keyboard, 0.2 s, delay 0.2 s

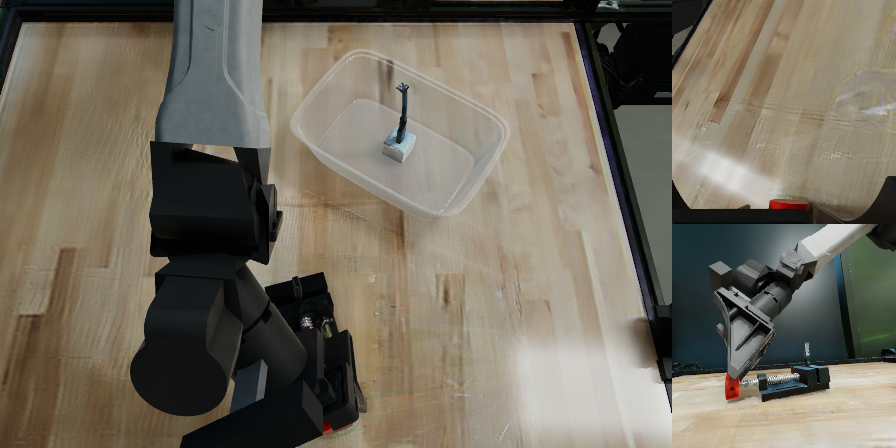R -2 551 93, 49 68 -55, -87 36 -33, 54. Camera 584, 0 89 45, 100 0 0

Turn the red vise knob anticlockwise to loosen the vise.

> d4 r2 w2 k3 j7
